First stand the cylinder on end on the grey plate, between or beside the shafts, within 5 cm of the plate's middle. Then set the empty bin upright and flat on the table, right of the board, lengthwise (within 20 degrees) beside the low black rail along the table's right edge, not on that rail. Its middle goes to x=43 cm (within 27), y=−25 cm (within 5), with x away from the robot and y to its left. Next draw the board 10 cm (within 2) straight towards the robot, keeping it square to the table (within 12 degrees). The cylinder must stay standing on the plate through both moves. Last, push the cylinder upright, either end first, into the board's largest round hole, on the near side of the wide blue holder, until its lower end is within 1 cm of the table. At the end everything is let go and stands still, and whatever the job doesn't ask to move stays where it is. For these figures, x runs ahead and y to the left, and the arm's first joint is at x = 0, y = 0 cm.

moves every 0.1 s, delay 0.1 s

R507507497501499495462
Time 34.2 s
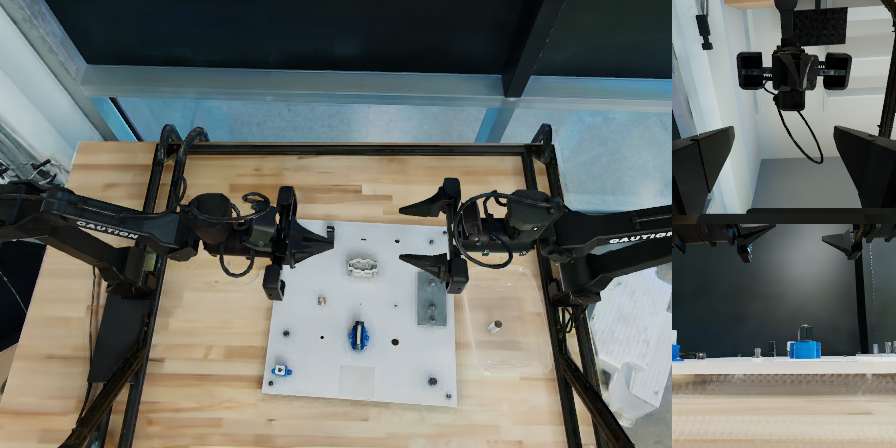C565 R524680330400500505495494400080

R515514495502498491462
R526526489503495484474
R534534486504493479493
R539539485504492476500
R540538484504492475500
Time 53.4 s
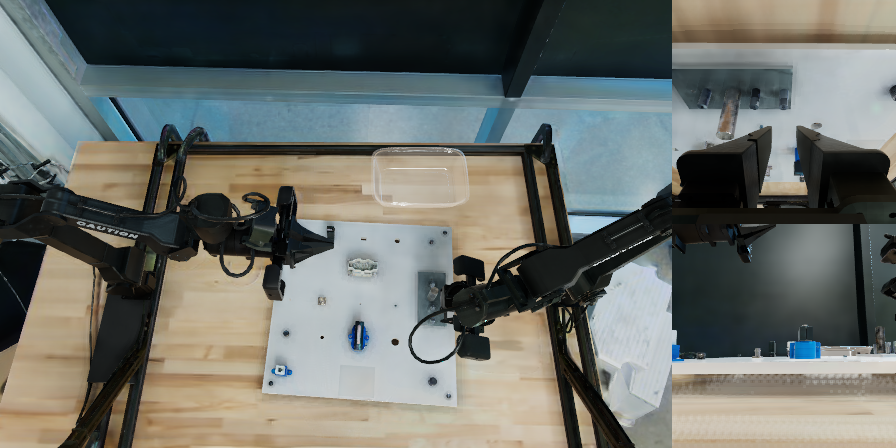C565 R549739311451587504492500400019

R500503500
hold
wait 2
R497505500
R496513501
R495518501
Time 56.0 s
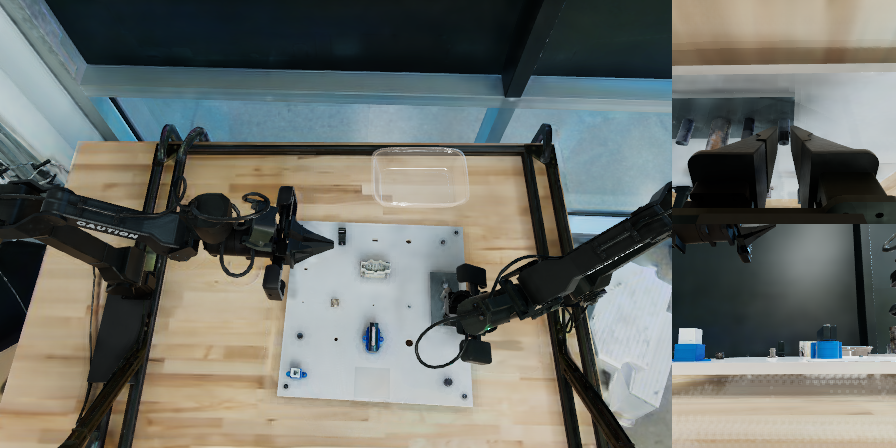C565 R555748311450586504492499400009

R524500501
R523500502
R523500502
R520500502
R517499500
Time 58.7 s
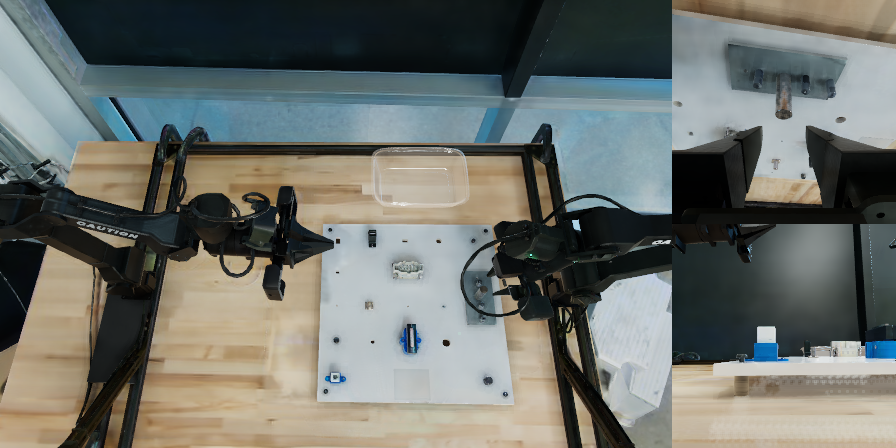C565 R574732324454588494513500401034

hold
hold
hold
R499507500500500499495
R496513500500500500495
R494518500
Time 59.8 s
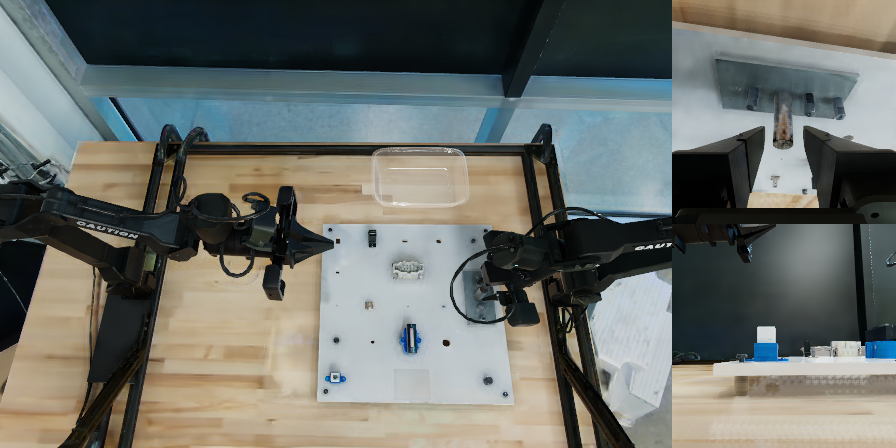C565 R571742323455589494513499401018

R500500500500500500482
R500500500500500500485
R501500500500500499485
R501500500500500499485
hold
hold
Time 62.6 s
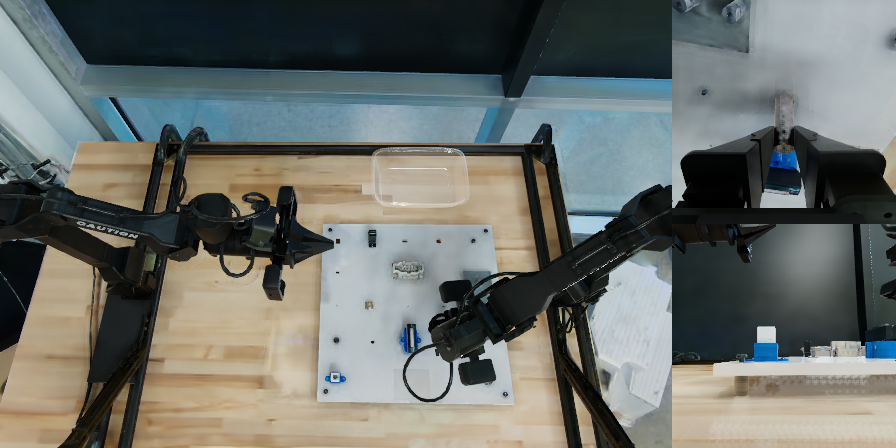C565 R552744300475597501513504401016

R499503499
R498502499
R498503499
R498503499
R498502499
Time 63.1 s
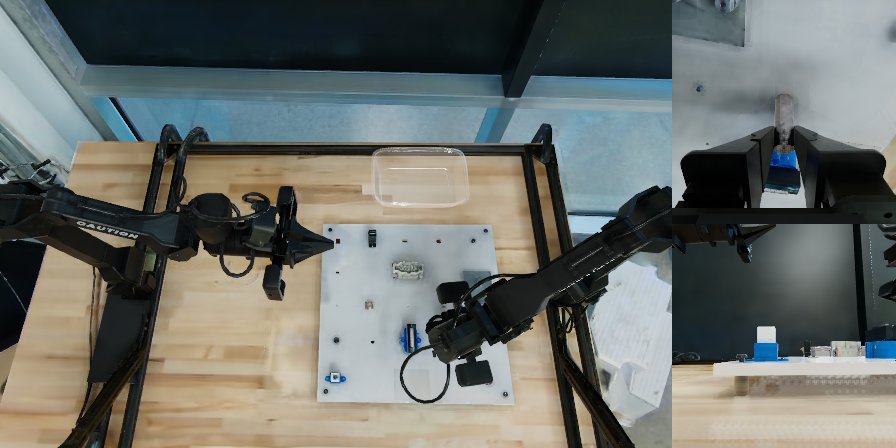C565 R551745300475597501513505401016

R500500500498500506490
R502500501496500511490
R503501501495500513490
R504501501495500512490
R503501501496500509490
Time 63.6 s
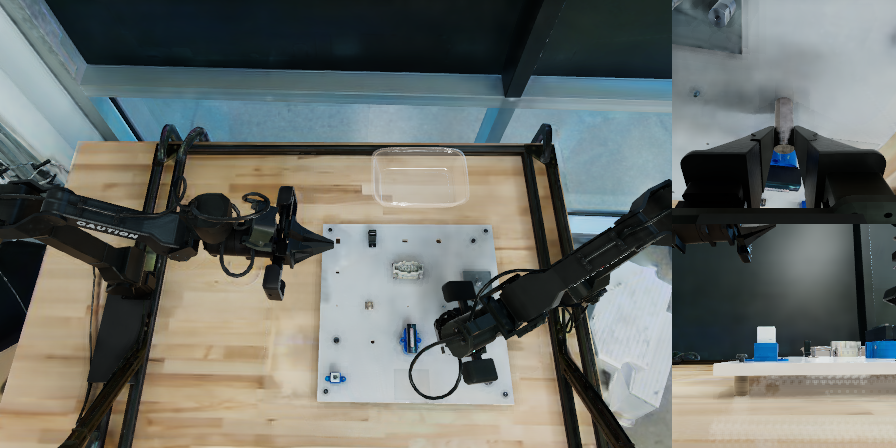C565 R552746300461592496512501401016

R502503501498500505490
R500504500
R501505500500500502490
R501506500
R501506501
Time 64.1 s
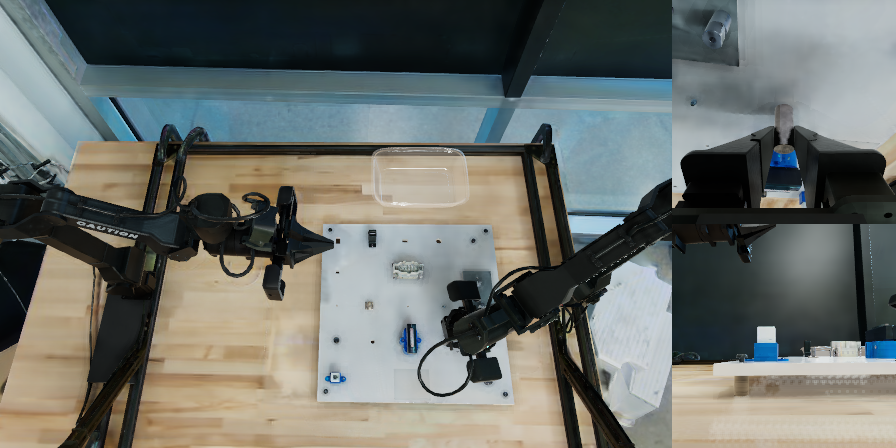C565 R552747300455589494512500401016

R501506500
R500504500
R501505500
R500505500
R500505500
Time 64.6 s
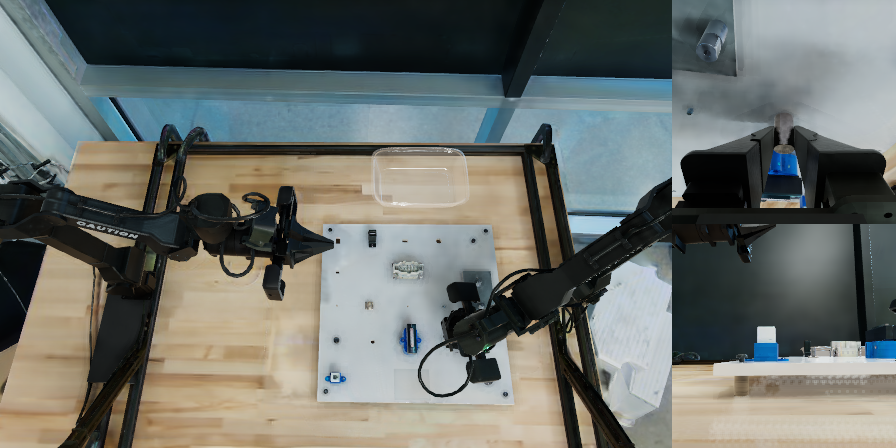C565 R552750300455589494512500401016

R501503500
hold
hold
hold
R500500499500500499514
R500500500500500499510
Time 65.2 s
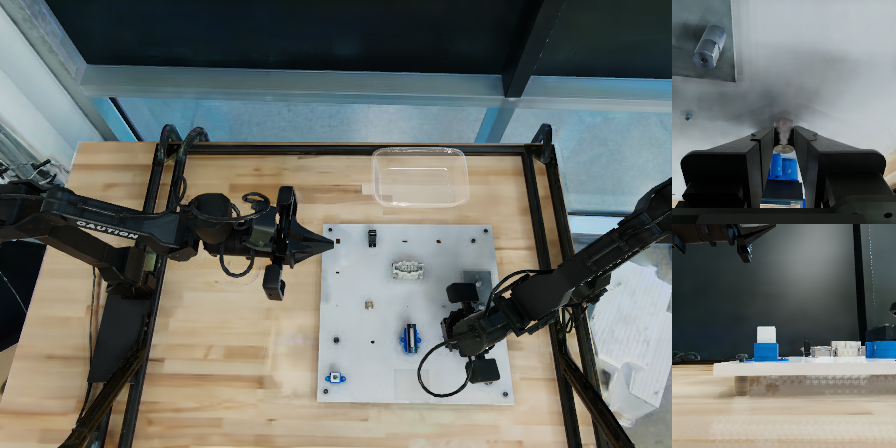C565 R552751300455589495512500401016

R500500500500500500508
hold
R503491501500500500509
R505481501500500500509
R512470502500500500531
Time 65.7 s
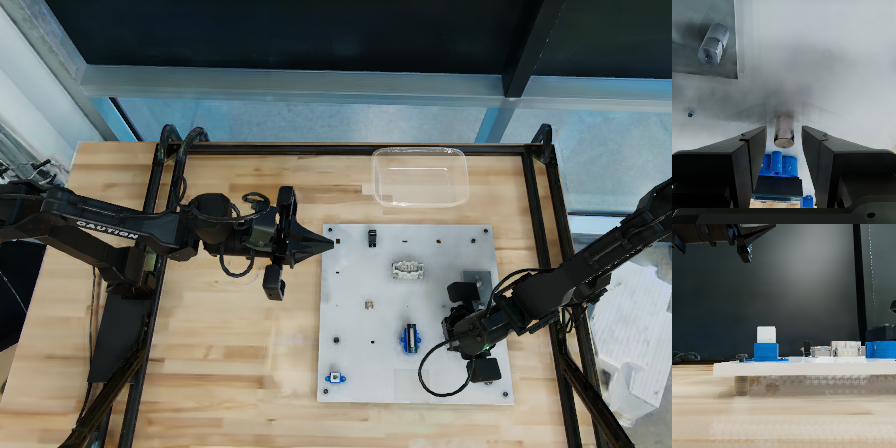C565 R554747301456590495512500401032

R517462503500500501527
R518463503500500501516
R516469503
R512478502
R508484501
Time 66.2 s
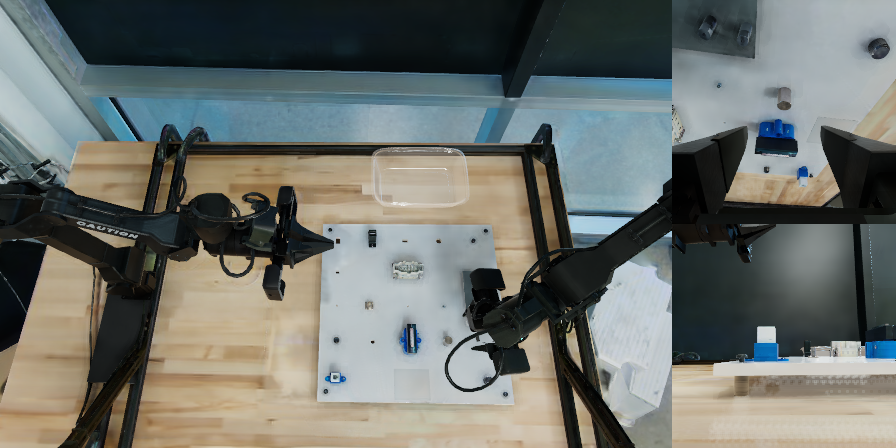C565 R562731301455589494513500401058

R504492501
R500496500
hold
hold
hold
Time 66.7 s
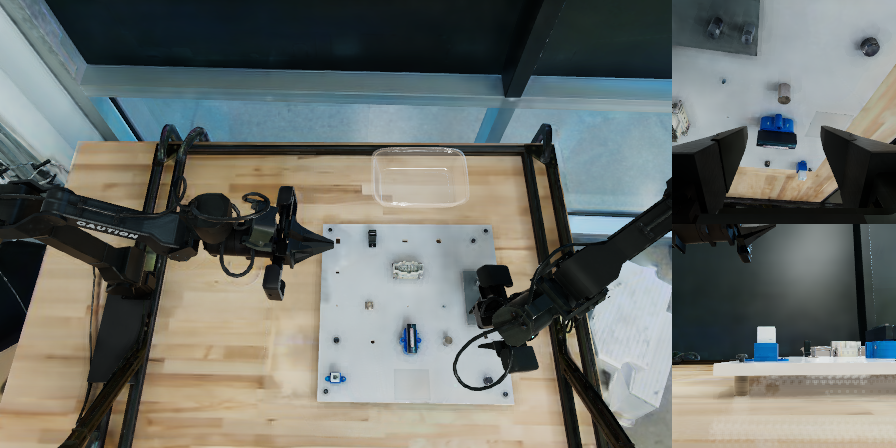C565 R562729301455589494513500401058

hold
hold
hold
hold
hold
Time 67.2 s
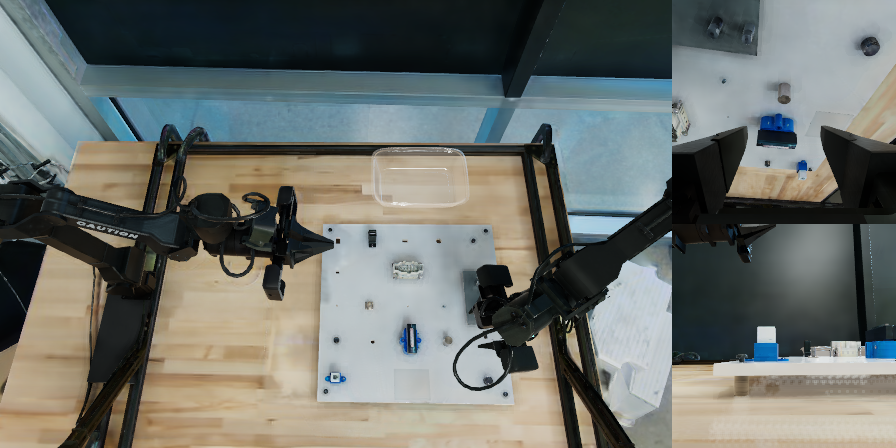C565 R562729301455589494513500401058

hold
hold
hold
hold
hold
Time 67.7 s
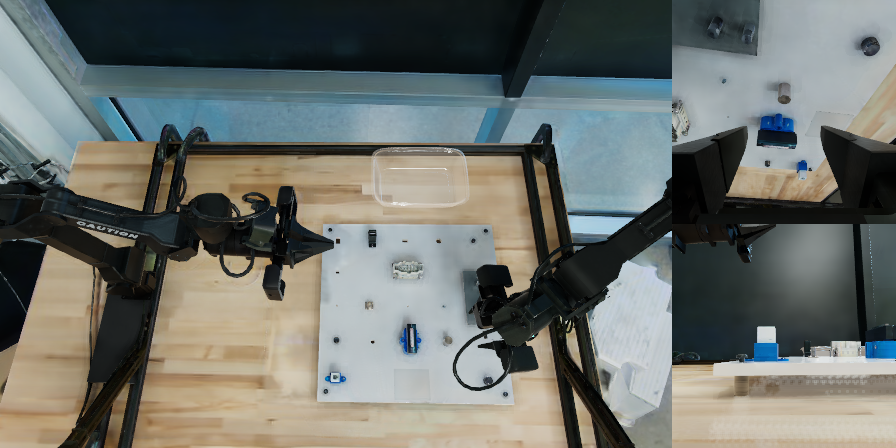C565 R562729301455589494512500401058

done
